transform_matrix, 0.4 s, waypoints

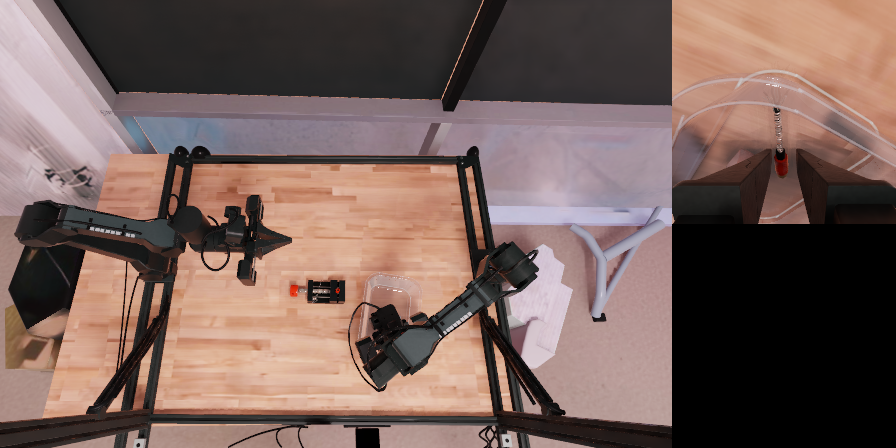R 293 162 15, 8 -30 -95, 92 39 -5, 19. Camera 473 301 1055, -4 -40 -92, -100 1 4
matrix: -0.386 0.919 0.076 0.293 0.870 0.390 -0.301 0.162 -0.307 -0.051 -0.951 0.015; gripper: 0.019

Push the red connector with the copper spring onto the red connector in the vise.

matrix: -0.381 0.922 0.071 0.293 0.870 0.384 -0.309 0.162 -0.312 -0.056 -0.948 0.015; gripper: 0.000
